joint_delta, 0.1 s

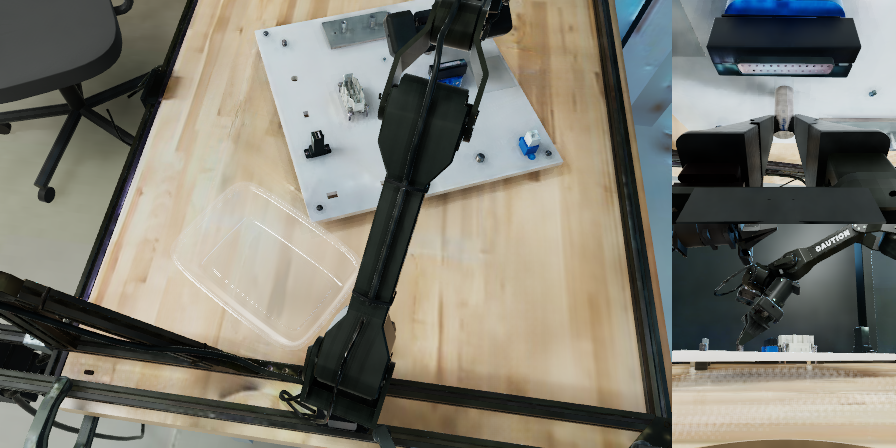R joints -12 135 112 -36 -20 -31, 569 -65 64, 53 23 -82, -40 92 0, 16. Camera -122 -7 692, 47 7 -88, 14 -99 0

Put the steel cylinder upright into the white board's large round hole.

R501503500507502506484
